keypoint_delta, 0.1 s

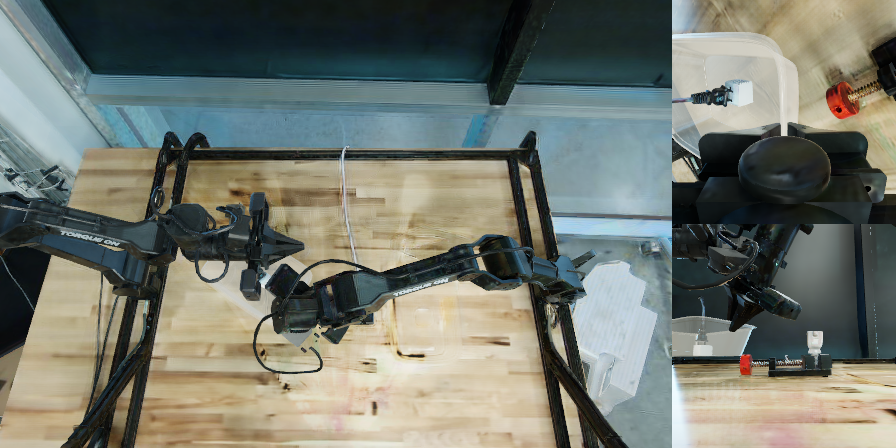R -98 909 258, -48 82 32, 68 57 -46, 5. Camera 999, -1 90 43, 100 2 0

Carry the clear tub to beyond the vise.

R488506479498502488492496496
